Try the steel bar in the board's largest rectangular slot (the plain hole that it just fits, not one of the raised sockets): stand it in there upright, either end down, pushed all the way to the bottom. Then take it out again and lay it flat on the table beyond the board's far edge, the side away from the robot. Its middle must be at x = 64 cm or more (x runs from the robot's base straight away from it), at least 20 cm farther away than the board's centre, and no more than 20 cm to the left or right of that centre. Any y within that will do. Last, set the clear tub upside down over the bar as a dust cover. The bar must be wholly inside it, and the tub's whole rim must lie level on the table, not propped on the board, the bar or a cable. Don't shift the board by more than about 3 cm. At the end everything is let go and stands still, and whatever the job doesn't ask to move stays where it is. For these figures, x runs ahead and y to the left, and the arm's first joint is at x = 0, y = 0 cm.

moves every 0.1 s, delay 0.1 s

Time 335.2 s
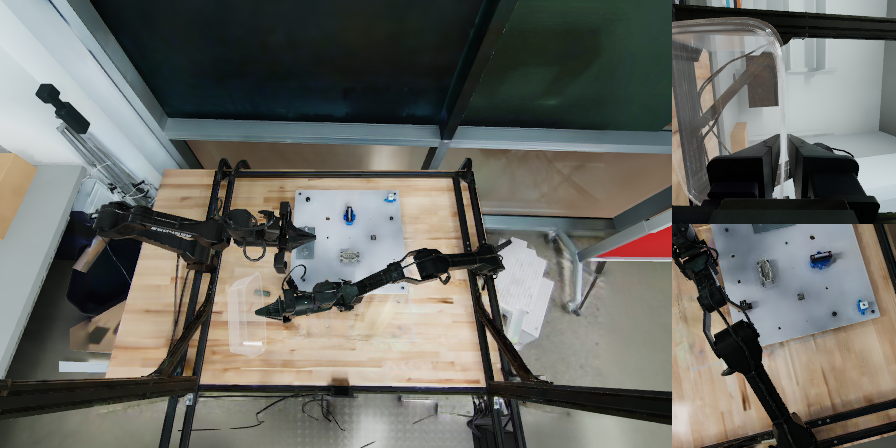C565 R442716283404480479519402504005

R482513505499501502495
R486511505
R491509504
R494508502
R495508501
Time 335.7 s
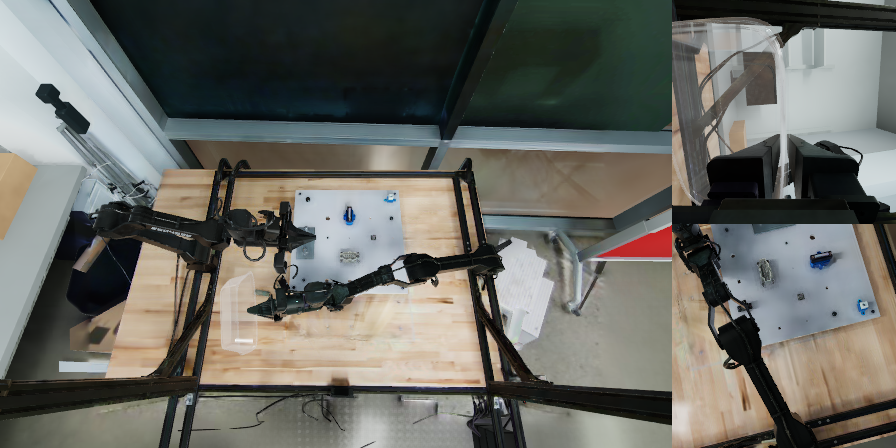C565 R435721285405478480522403504005

R496508501
R497506500
R497506501
R497505501
R497504501
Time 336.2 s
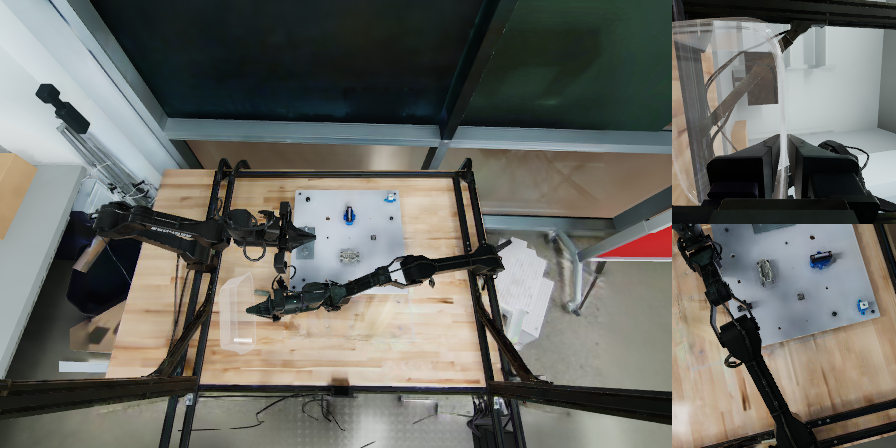C565 R433724286405478480522403504005

R497504502
R499502500
hold
hold
hold
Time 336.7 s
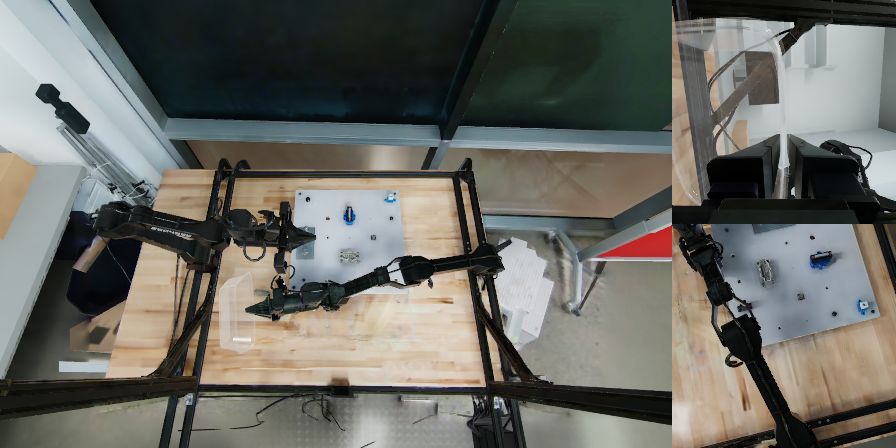C565 R432726286404478480522402504005

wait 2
R500506499501500497514
R500512498502500494500
R501516498502500490507
R502513499502500488500
R504513500503500487509
R505518501503500486510
